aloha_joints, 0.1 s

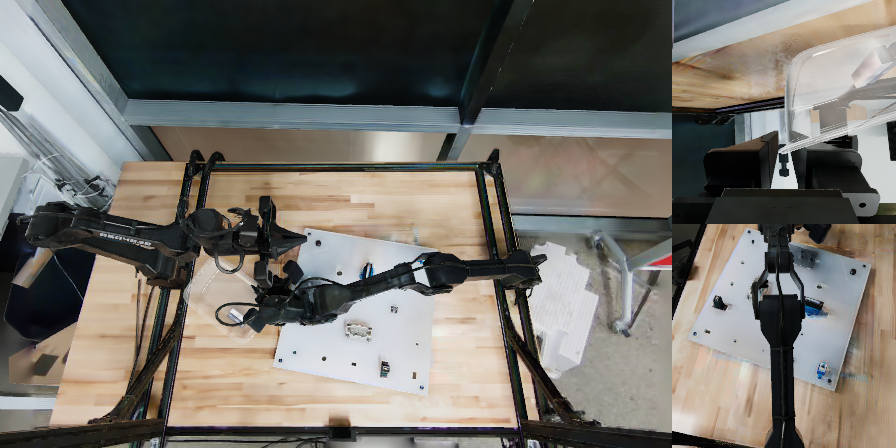R joints 12 154 128 -8 39 27, 678 36 79, 76 -48 -44, 56 83 6, 9. Camera 469 302 1031, 1 -42 -91, -100 -1 0
[0.213, 2.693, 2.227, -0.134, 0.680, 0.476, 0.11]

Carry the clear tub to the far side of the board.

[0.216, 2.714, 2.225, -0.140, 0.687, 0.460, 0.25]
